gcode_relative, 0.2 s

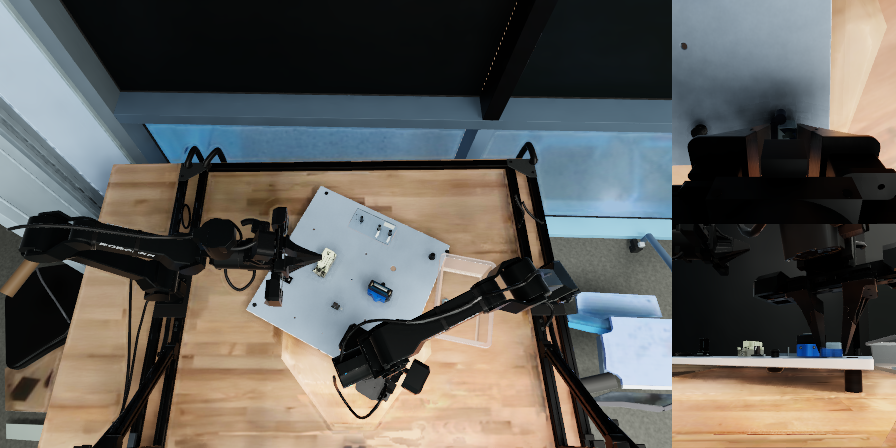R 400 171 47, -1 -2 -100, -87 49 -1, 22. Camera 480 311 1054, 2 -43 -90, -100 -1 -2

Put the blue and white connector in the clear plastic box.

G91 G1 X-0.9 Y-0.1 Z9.9 A0.0 B0.0 C0.0 S9.1
